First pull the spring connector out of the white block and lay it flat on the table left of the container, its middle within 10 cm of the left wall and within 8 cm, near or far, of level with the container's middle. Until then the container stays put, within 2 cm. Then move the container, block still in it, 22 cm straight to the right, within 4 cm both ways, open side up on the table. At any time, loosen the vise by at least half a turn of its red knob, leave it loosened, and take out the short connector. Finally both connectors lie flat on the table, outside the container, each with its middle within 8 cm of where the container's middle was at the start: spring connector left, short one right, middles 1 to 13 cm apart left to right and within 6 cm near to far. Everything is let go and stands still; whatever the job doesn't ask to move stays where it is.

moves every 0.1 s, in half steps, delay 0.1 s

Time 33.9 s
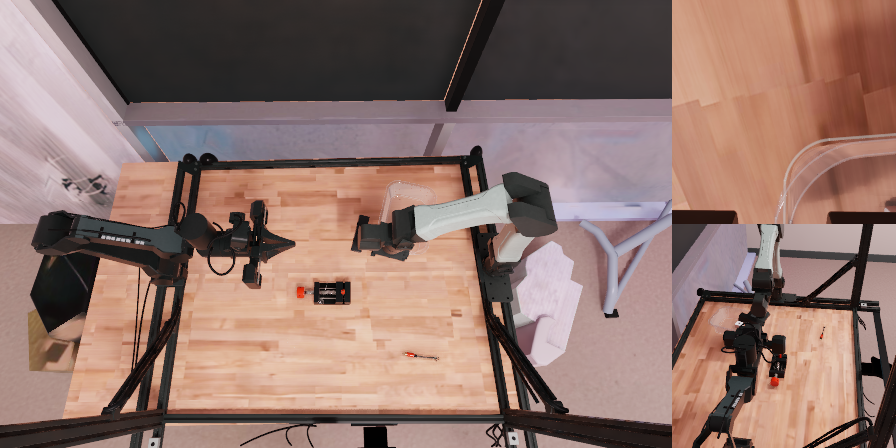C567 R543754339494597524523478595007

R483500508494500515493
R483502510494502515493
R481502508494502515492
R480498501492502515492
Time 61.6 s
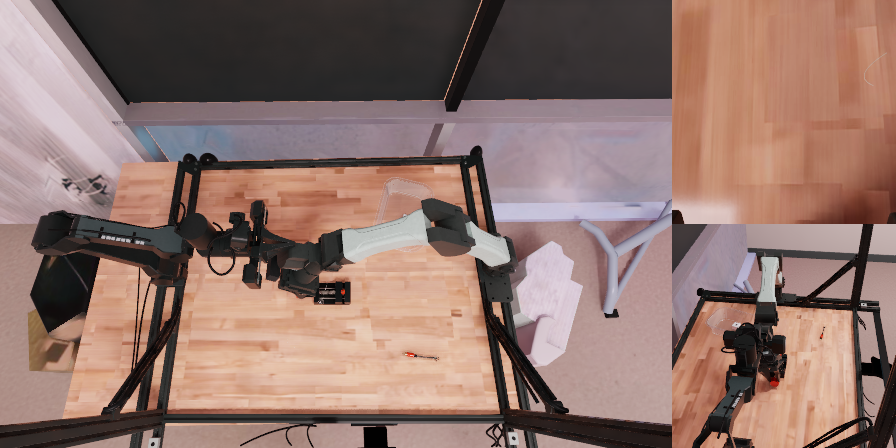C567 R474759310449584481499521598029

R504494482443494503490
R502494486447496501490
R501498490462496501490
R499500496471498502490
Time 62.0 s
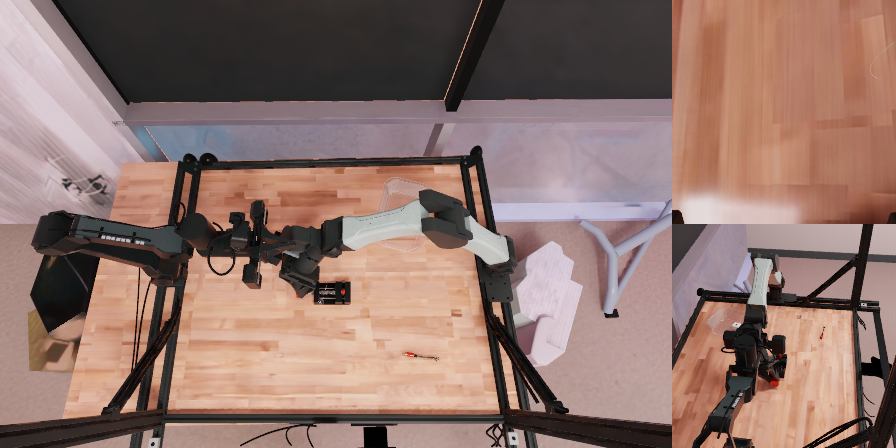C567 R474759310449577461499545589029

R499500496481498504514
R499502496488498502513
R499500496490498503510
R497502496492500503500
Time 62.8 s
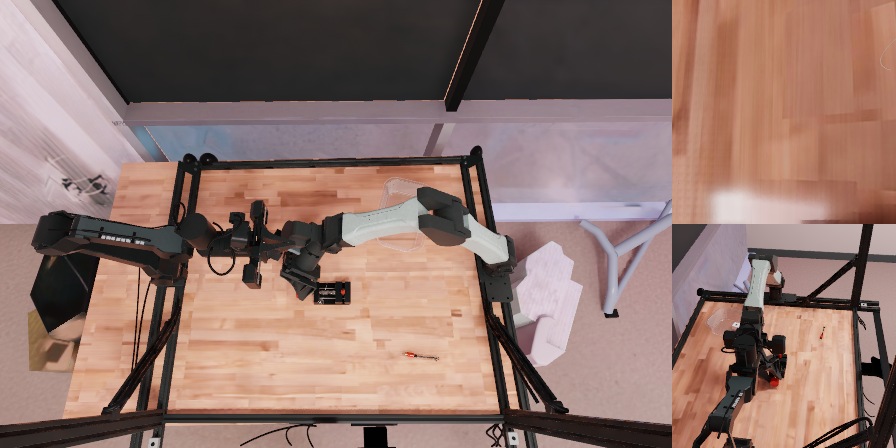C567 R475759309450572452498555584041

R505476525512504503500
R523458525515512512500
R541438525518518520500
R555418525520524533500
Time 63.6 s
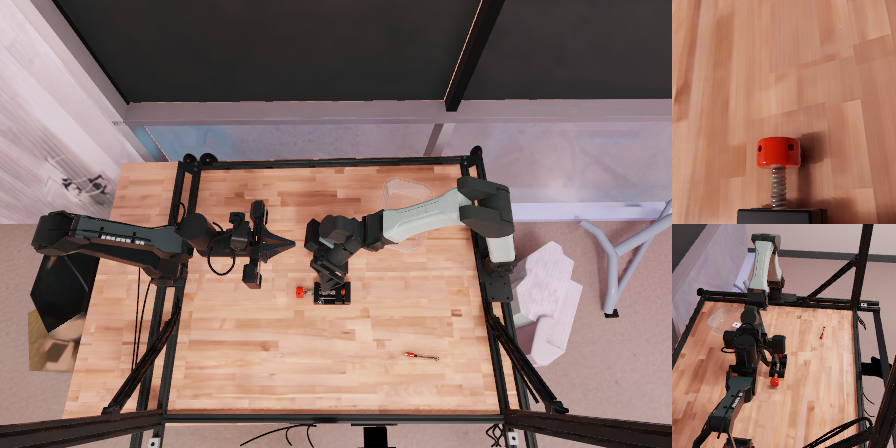C567 R492753314435567465502548588040

R534412504542500552500
R538420505548496548492
R549432508551494543493
R555442509550494536495
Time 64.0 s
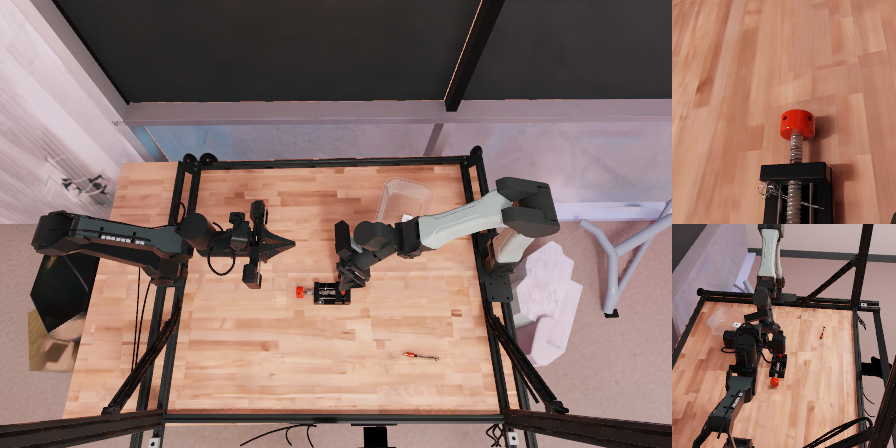C567 R501747313425560473495536593035

R549450510546494532500
R539454513541496529500
R529458512535498527500
R523462511530498522500
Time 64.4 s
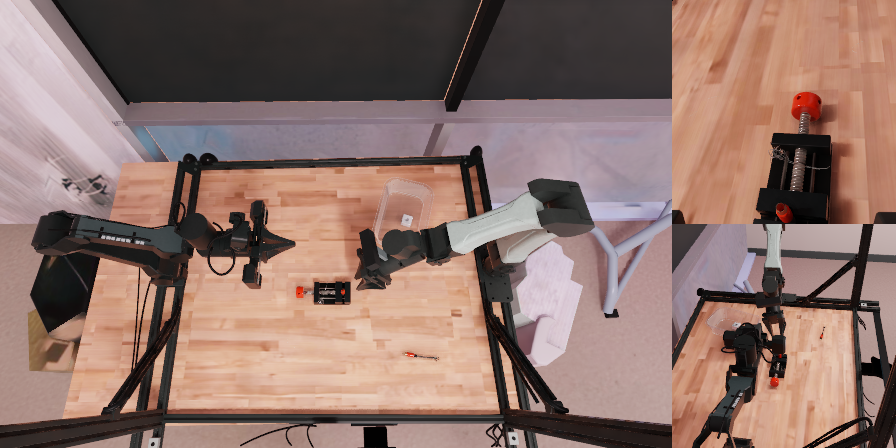C567 R513744313419555479486516598028

R517462508524500519500
R513462508520500519500
R513466506518500516500
R509468505516500514500
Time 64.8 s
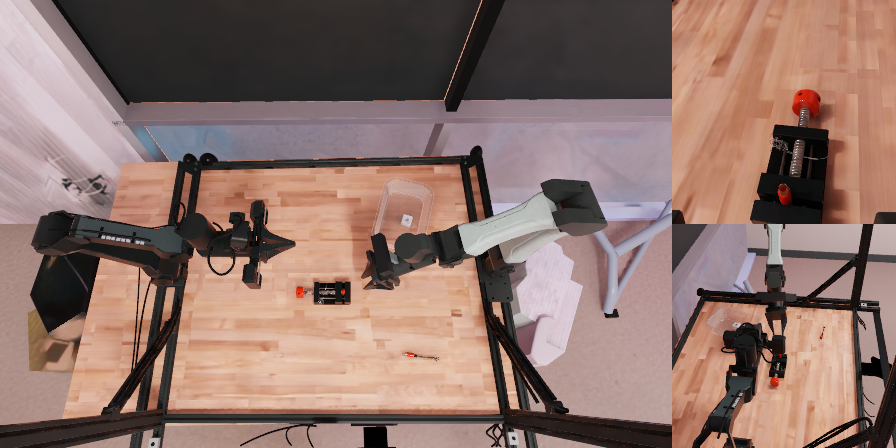C567 R517742313417553482483508598028

R508470503514500514500
R510470501512500514500
R512472500510500513500
R508472501508500513500
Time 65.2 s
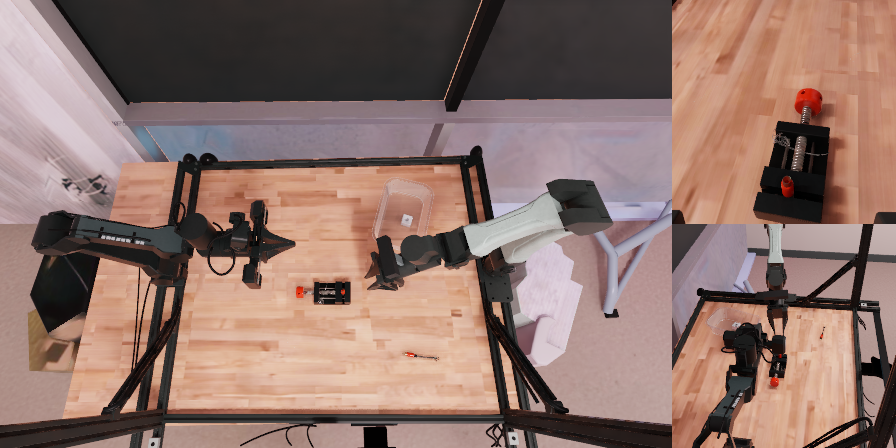C567 R519742312416551482482505598028

R500470502509500511500
R496470503509502511500
R496472503509502511500
R496472503509502511500
R495470505509502511500
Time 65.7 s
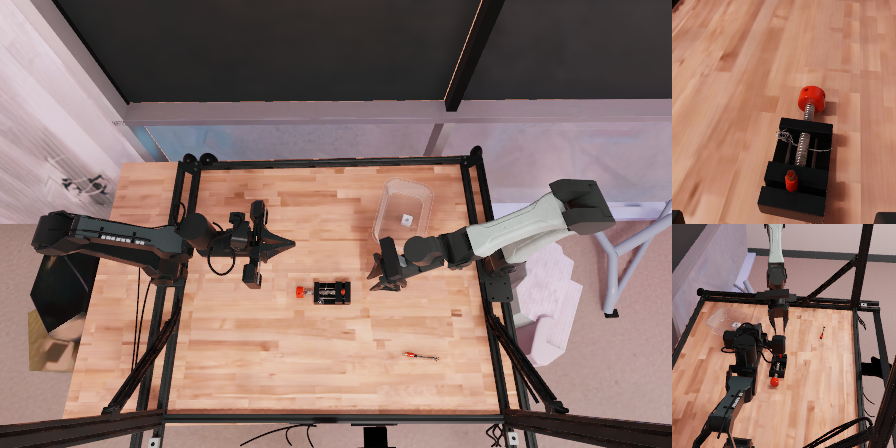C567 R520742312416551482481504598028

R495474505507500509500
R497484506505502507500
R498494502
hold
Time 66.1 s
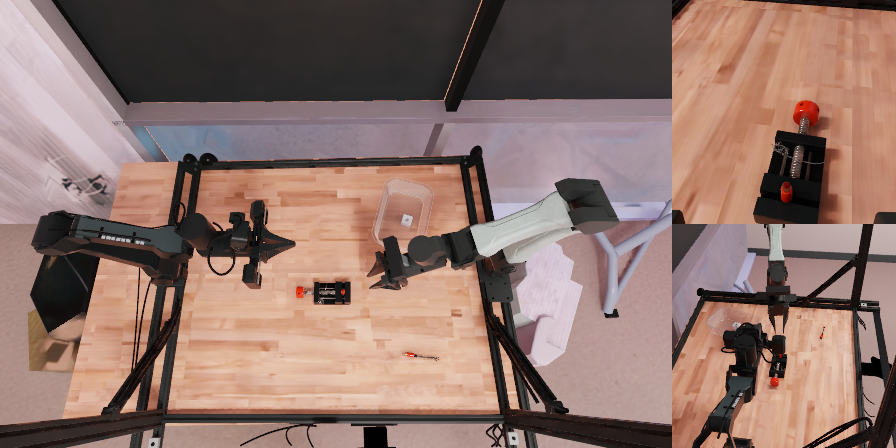C567 R519739312414548484482500598028

hold
hold
hold
R486508496
R472518495
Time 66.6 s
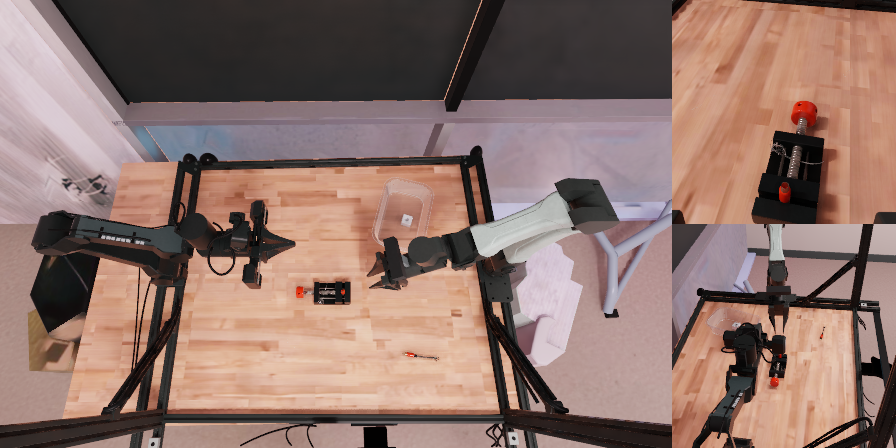C567 R519738312413548485482499598028

R453534490
R441546489
R449526490
R445510489497498508500
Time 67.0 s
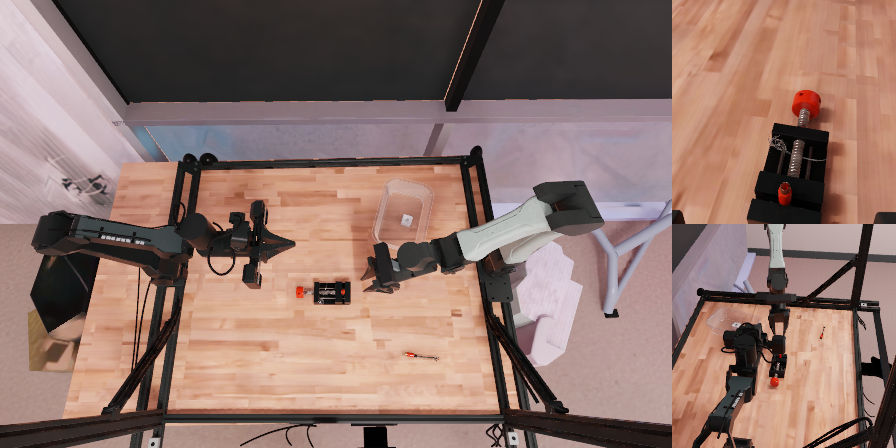C567 R515746312415551485482499598028

R443502489497498510500
R443508489497498508500
R453514490
R463512491
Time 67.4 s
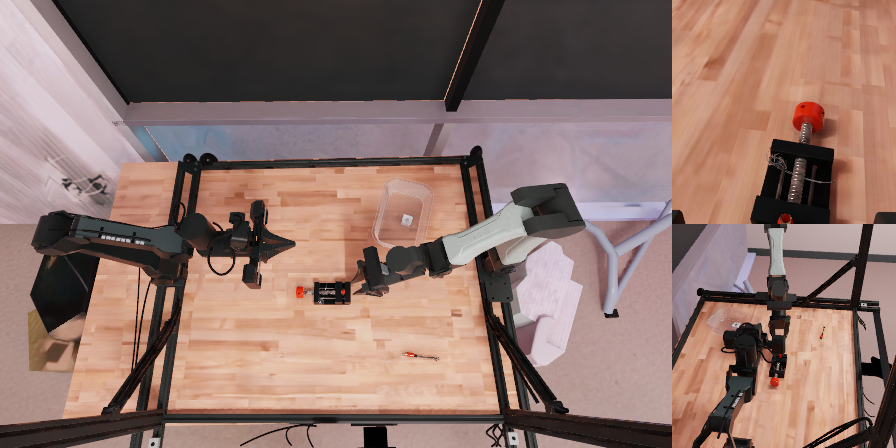C567 R510748311414549485482499598028

R467510494
R470510494
R472510495
R472512495
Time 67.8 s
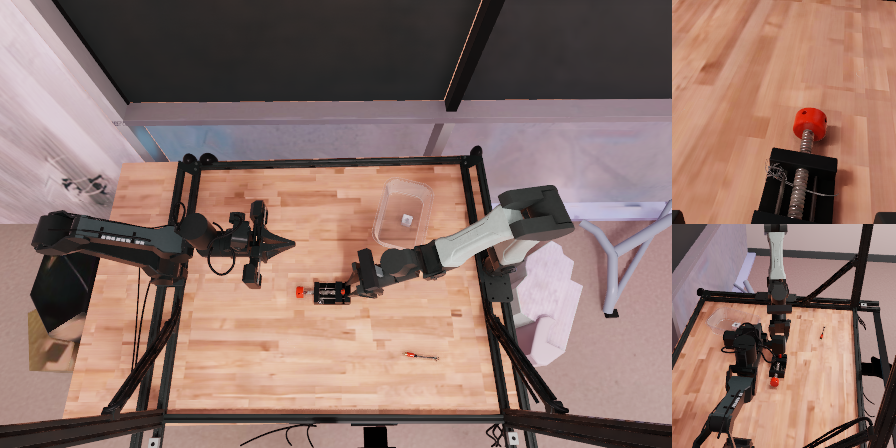C567 R506750310414548485482499598028

R476512495
R478512495
R480510496
R482508496
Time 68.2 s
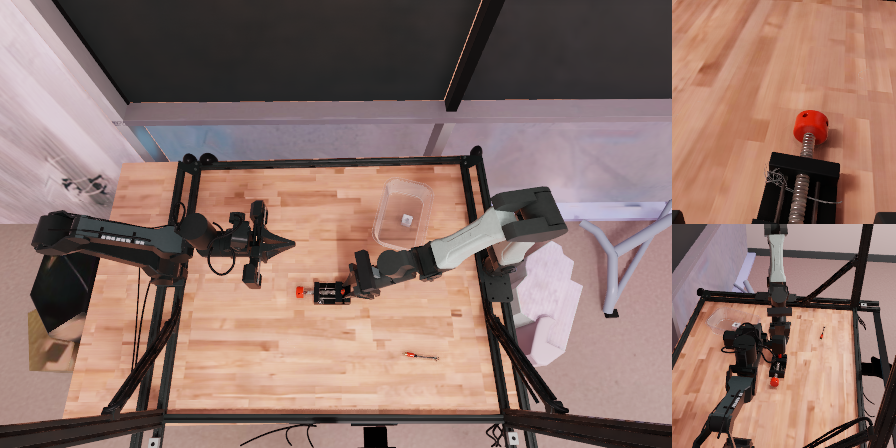C567 R504752310413547485482499598028

R486506496
R488504499
R488506499
R490506497
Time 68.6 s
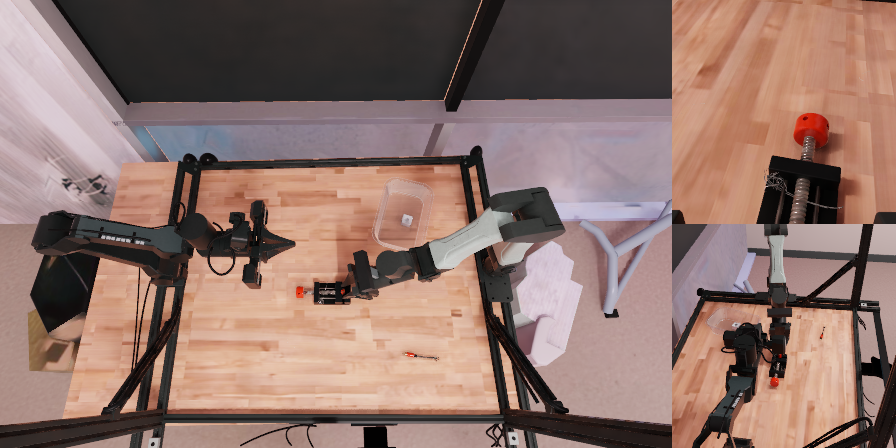C567 R503752309413547485482499598028

R497504496
hold
hold
hold
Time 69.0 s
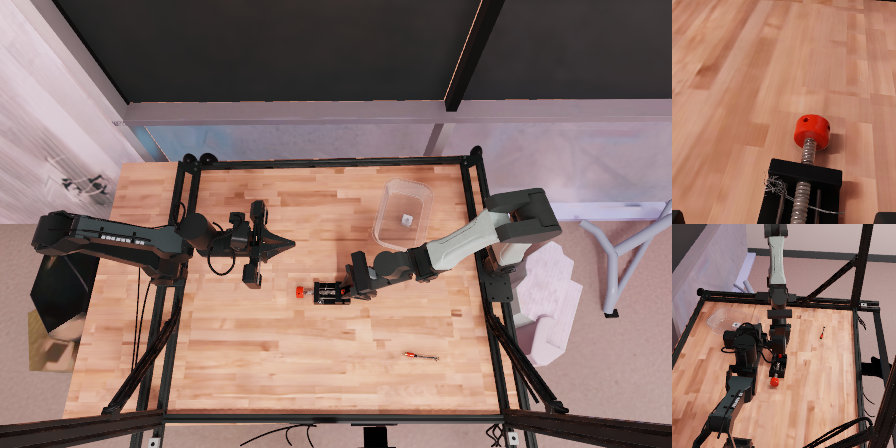C567 R502753309413547485482499598028

R500502498500500500471
R500500498500500500471
R500500498500500500484
R500500500498500500492
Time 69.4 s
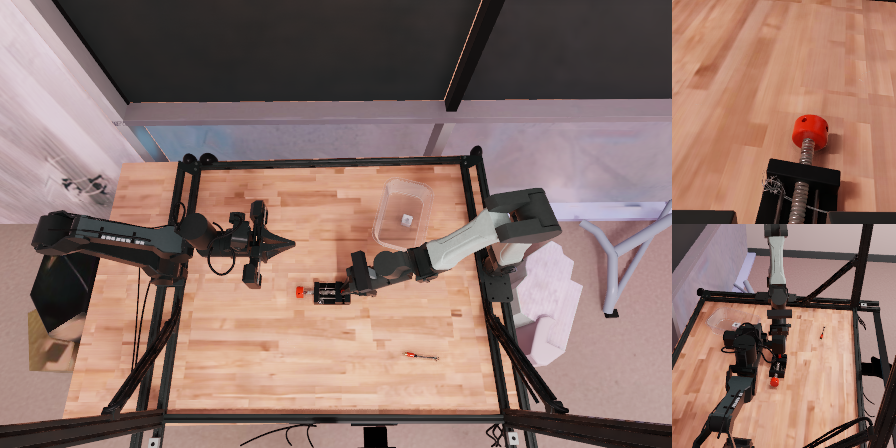C567 R502753309413547485482499598008

R500500500498500500492
R500500498498500500492
R500490496
R500482498
R500460498
R500436498
R502426498
R502422500
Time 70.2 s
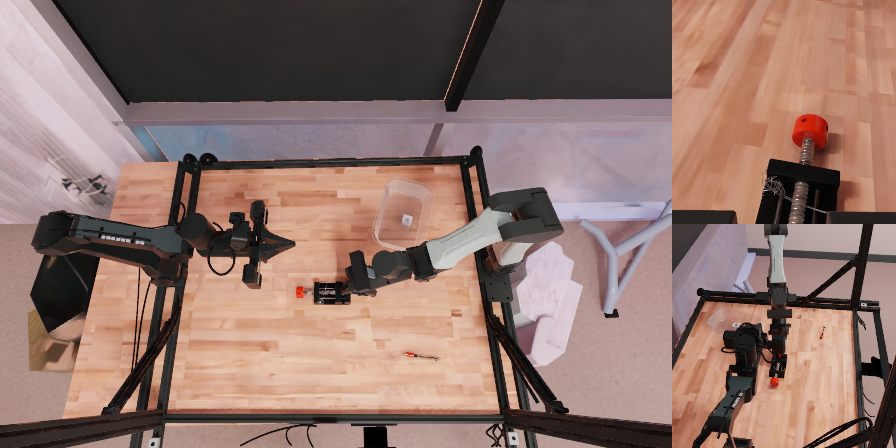C567 R502751309414549485482499598008

R500438498
R506466501
R516496504501500492492
R522506505501500490492
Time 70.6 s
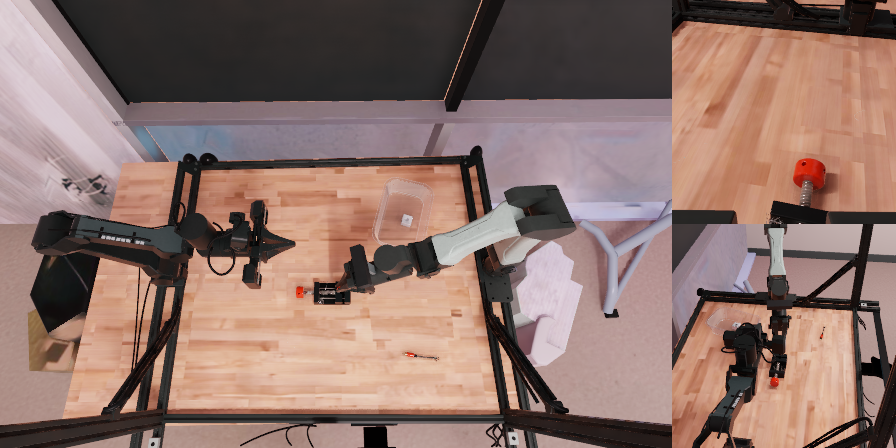C567 R499741309411543484482499598008

R520502504501500492492
R516498504501502494492
R514496504
R508496503
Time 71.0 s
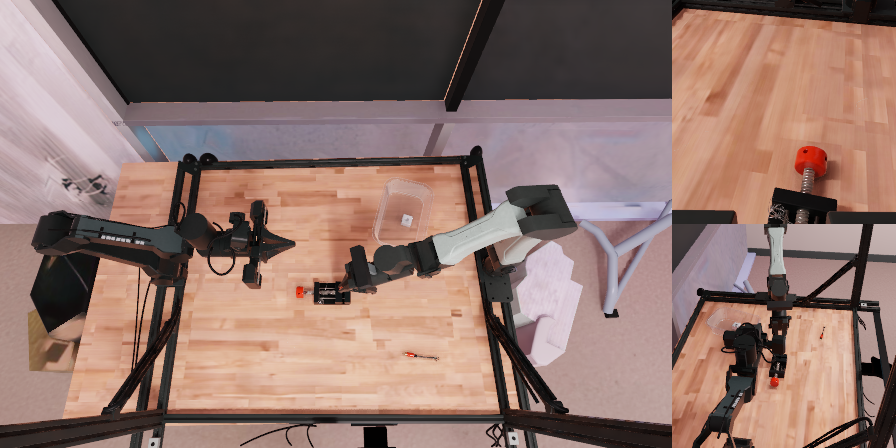C567 R501742309413547484481500598008

R505500505
R503504504
R502504502
hold
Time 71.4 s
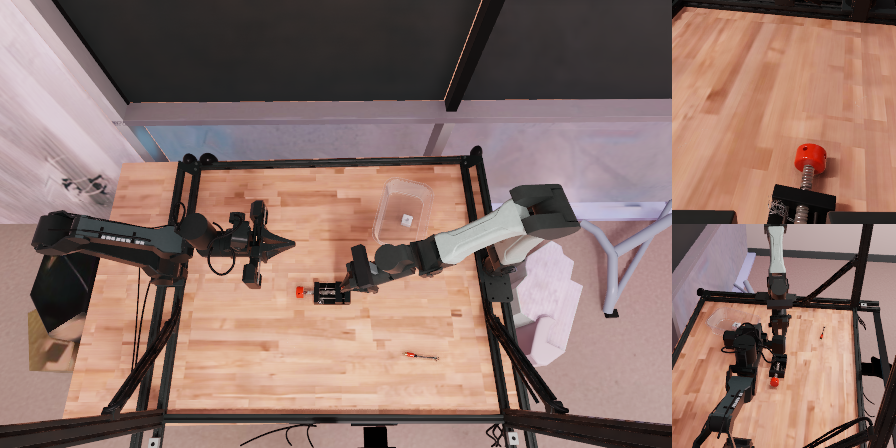C567 R502742309413547484481500598008

hold
R510502501505494493492
R518504500510488487492
R532506502517480476492
R538504501522474470492
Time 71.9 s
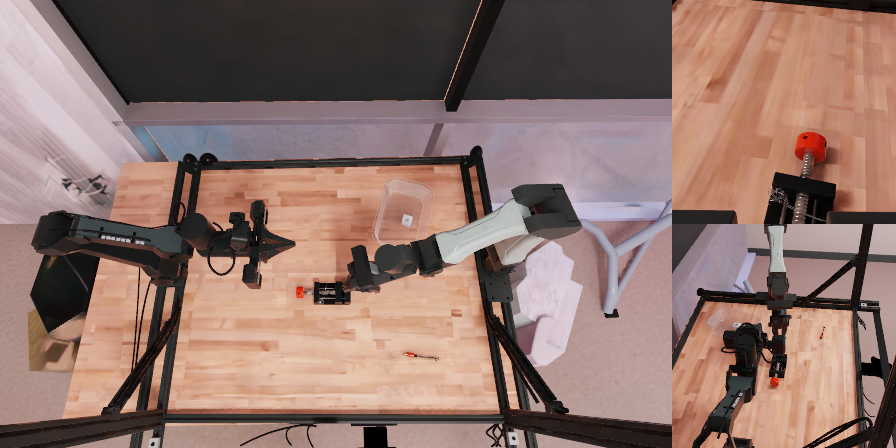C567 R504743309416552484480499598008

R544504502525470465492
R552512506525470461492
R557520509526470455492
R563524510526470453492
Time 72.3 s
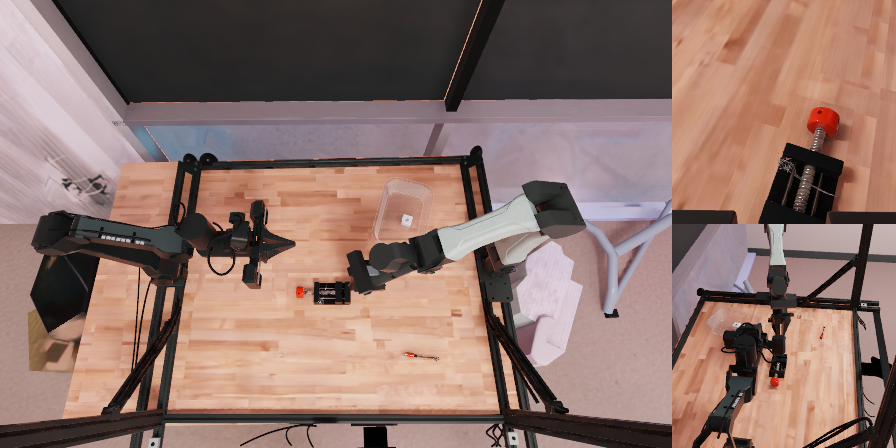C567 R509742309427565481469493595008

R565524512526470453492
R565528512524470451492
R567536510525470449492
R567540508525468447492
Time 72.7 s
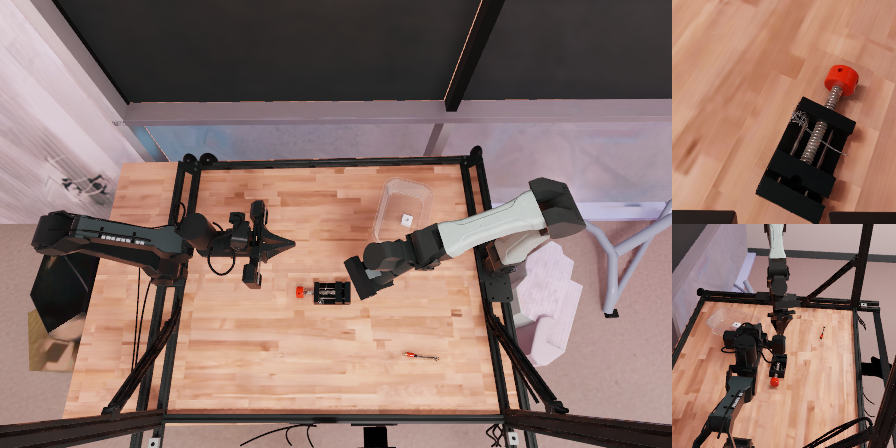C567 R516741311442579482457489590008

R571542509525468447492
R571540509525468447492
R568536506525468449492
R564534506527468449492
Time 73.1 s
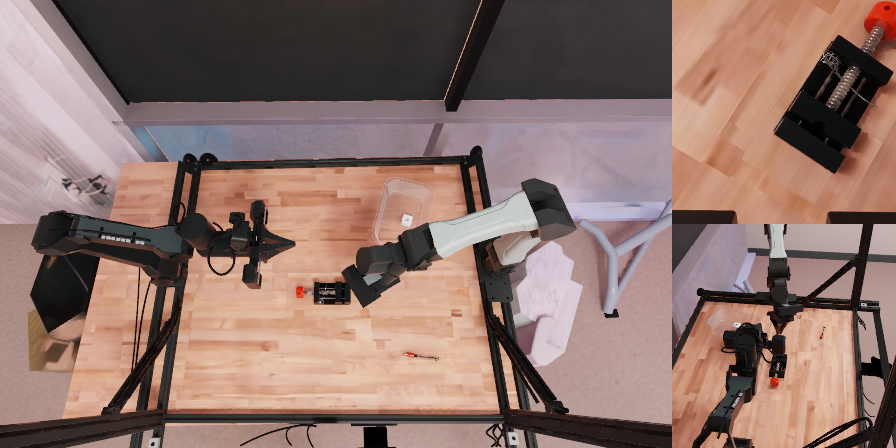C567 R524744313463592485445491583008

R561534510527470449492
R561534514529472449492
R558534517532480452492
R554534521538486452492
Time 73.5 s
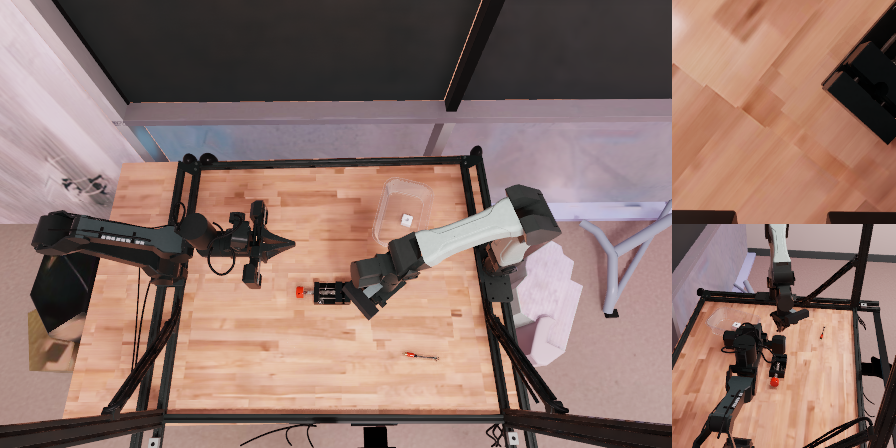C567 R532747313486599491434497575008

R550536520540492455492
R546538520542496455492
R542540519544498457492
R538540517543500459492
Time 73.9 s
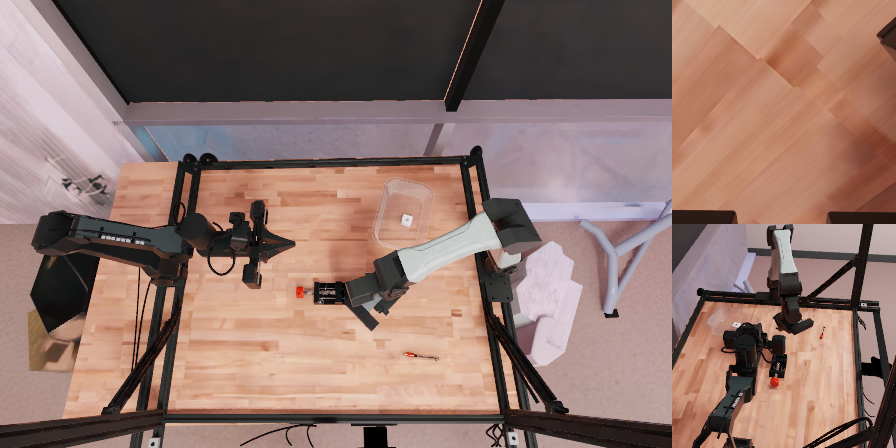C567 R539751314507599507430500572008

R534540516541498461492
R529536514539498465492
R523530513532498472492
R515526510523498481492
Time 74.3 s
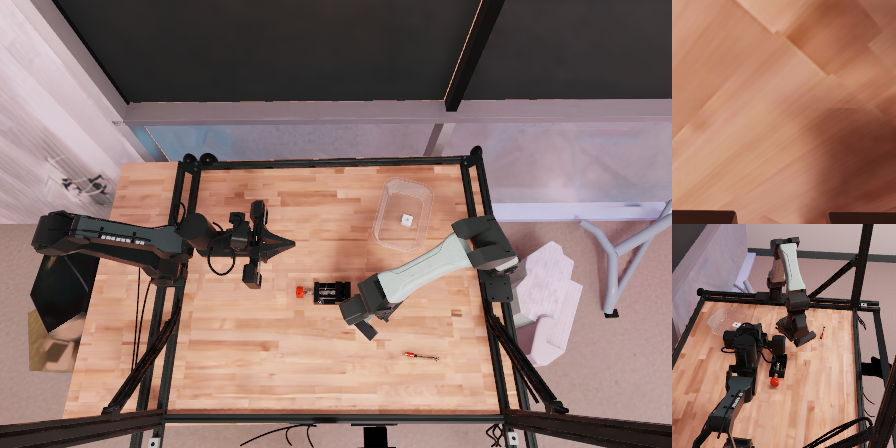C567 R544757315525594524430501571008

R511522509516498488492
R507524507511498491492
R504528502509498493492
R504532502507496493492
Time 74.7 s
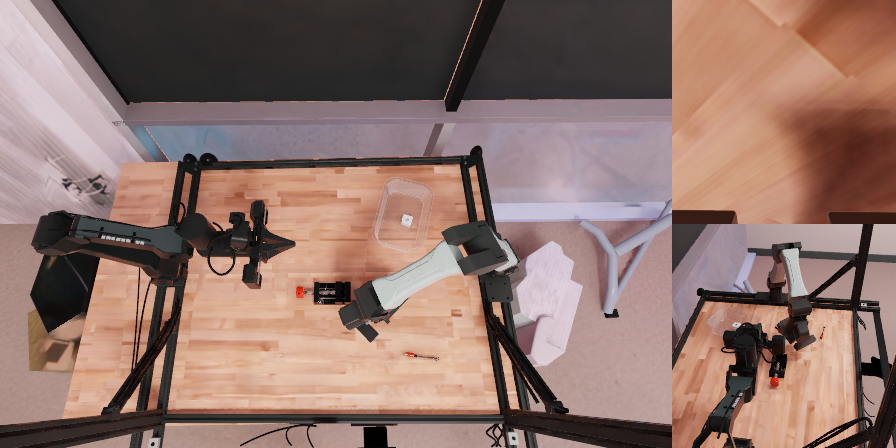C567 R546758316530591528430501572008

R504536502507496493492
R502532502507496495492
R500530502504496497492
R500526502504496497492
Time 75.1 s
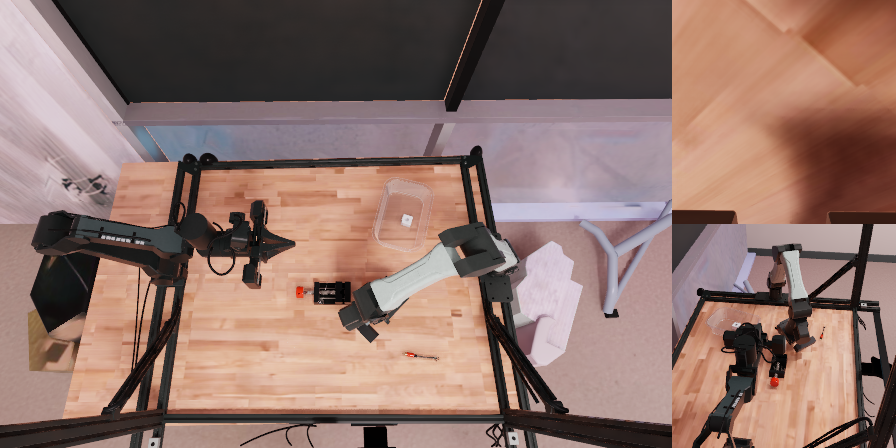C567 R546759316532590529430501572008

R500526502504496497492
R500526502504496497492
R500526502504496497492
R498524502
R496516500
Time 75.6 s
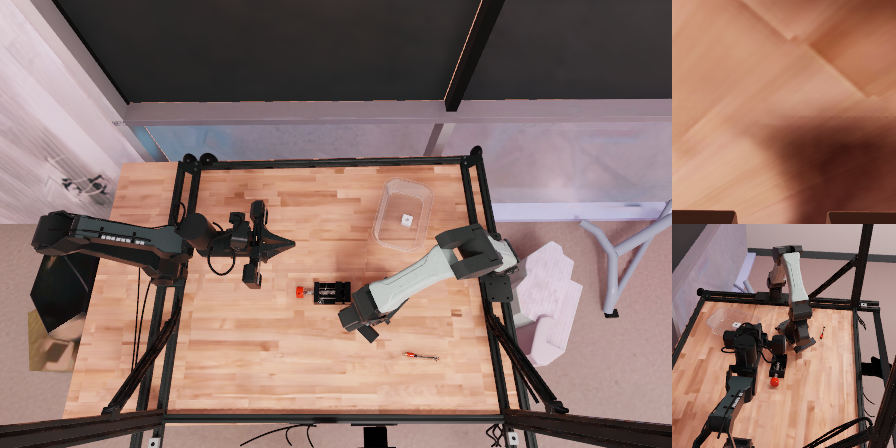C567 R547761316534589531430502571008

R494510499
R496504500
hold
hold
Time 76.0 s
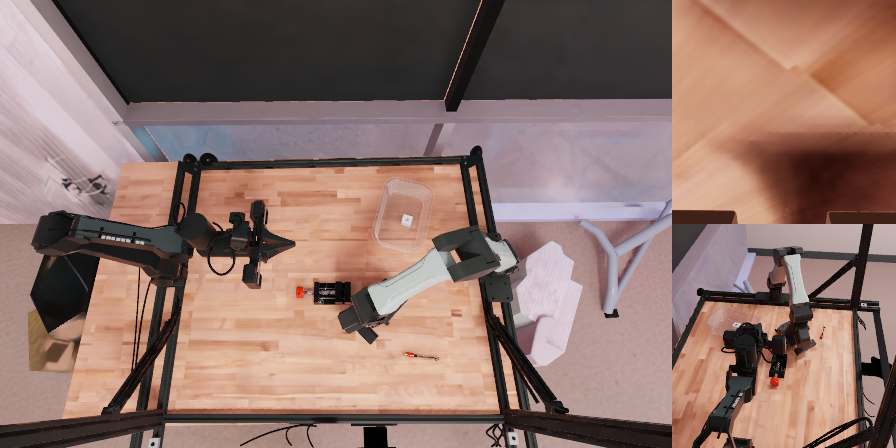C567 R546763316533589531429501571008

hold
hold
R502500500500500500516
R502500500500500500516
R502500500500500500516
